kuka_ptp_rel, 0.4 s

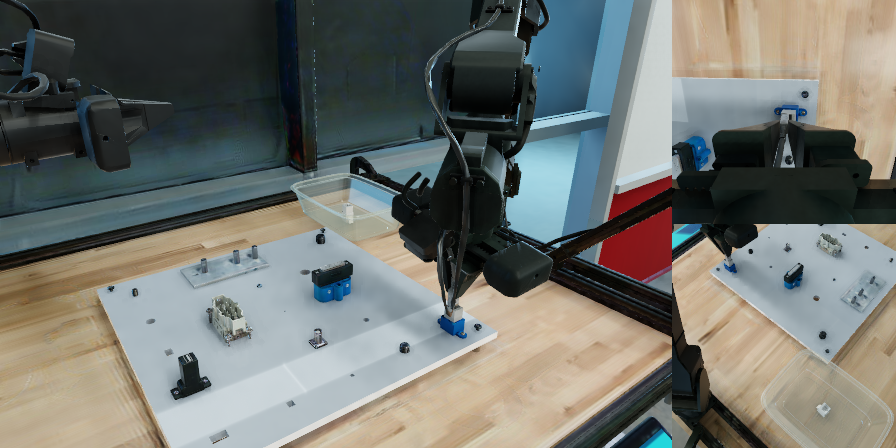R joints 36 116 92 -75 4 37, 287 196 90, -8 -14 -99, 0 99 -14, 8. Camera 696 548 396, -52 -76 -40, -83 56 0

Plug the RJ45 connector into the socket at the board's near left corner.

PTP_REL {A1 0.20, A2 0.93, A3 1.45, A4 -0.53, A5 -0.07, A6 0.18}
GRIP(0.0)
